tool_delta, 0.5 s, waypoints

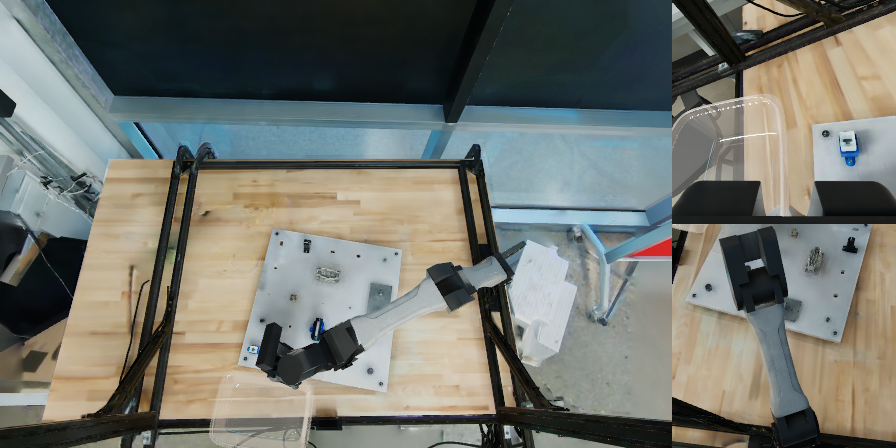R -126 977 24, -78 62 -12, 13 34 93, 5. Camera 1065, 2 92 40, 100 -2 0

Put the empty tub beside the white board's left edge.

R482517527495501502495
